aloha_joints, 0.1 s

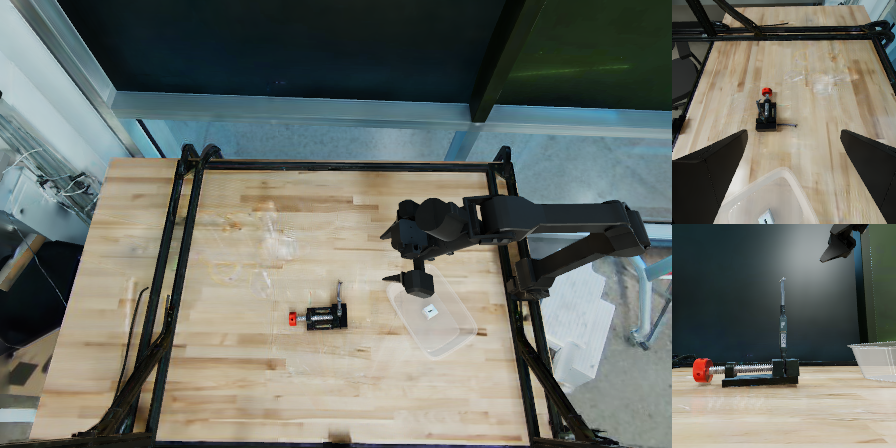R joints 2 77 77 -46 0 1, 374 11 260, 69 2 -72, 2 -100 -1, 86. Camera 475 302 1038, 0 -42 -91, -100 -2 0
[0.027, 1.348, 1.340, -0.798, -0.003, 0.015, 1.00]

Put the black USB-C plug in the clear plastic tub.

[0.088, 1.583, 1.475, -0.837, 0.013, 0.036, 1.00]
